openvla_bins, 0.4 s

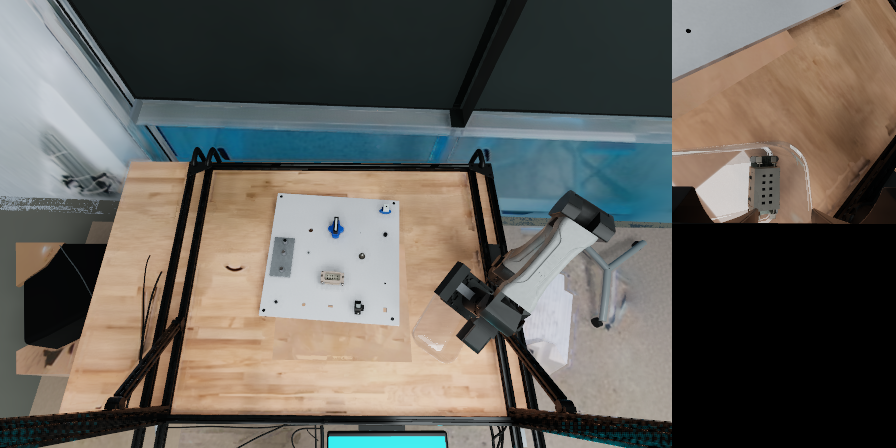R 340 190 959, -19 -15 97, 61 -79 0, 45. Camera 1032, 0 -42 -91

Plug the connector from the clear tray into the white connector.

130 129 142 128 128 128 157
